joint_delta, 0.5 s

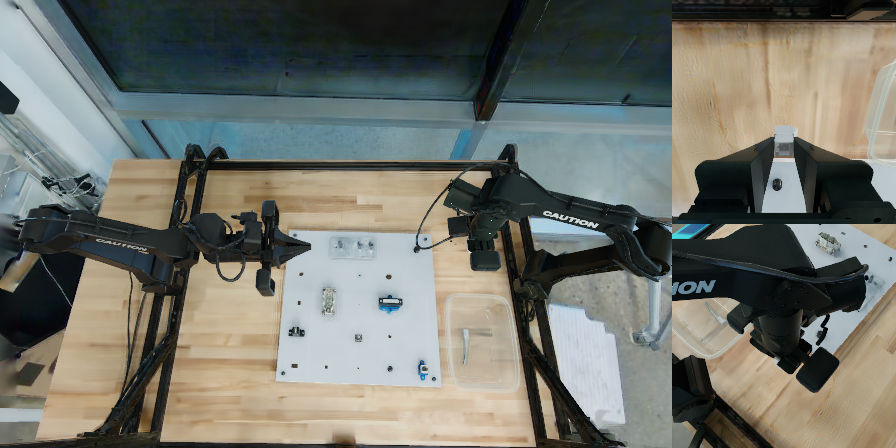R joints -29 69 50 -71 0 -29, 153 -84 109, -1 1 -100, 0 100 1, 18. Camera 469 298 1038, 2 -42 -91, -100 -2 -1

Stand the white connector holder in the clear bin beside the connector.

R770422456468499775482
